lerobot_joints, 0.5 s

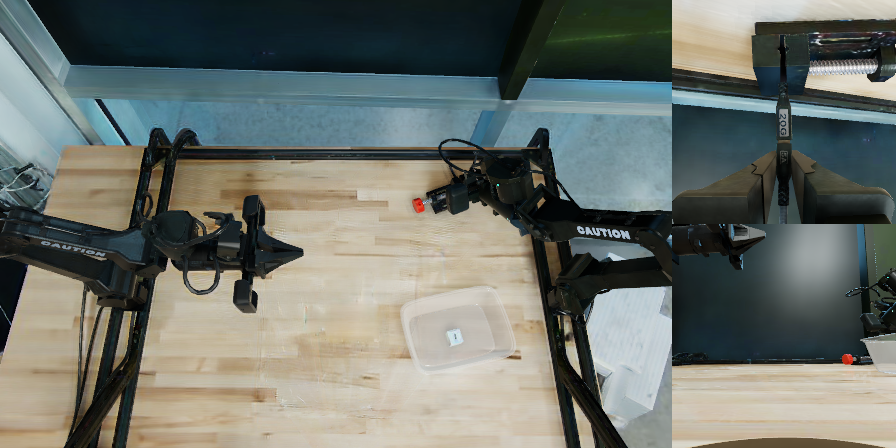R joints -45 69 19 16 20 12, 185 -268 95, 31 -79 -52, 93 37 -1, 10. Camera 477 294 1032, 0 -42 -91, -100 0 0
{"j1.pos": -44.7, "j2.pos": 69.4, "j3.pos": 19.4, "j4.pos": 15.9, "j5.pos": 20.4, "j6.pos": 11.8, "grip.pos": 13}

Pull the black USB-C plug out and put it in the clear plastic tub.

{"j1.pos": -44.6, "j2.pos": 66.4, "j3.pos": 21.5, "j4.pos": 11.4, "j5.pos": 20.6, "j6.pos": 11.8, "grip.pos": 0}
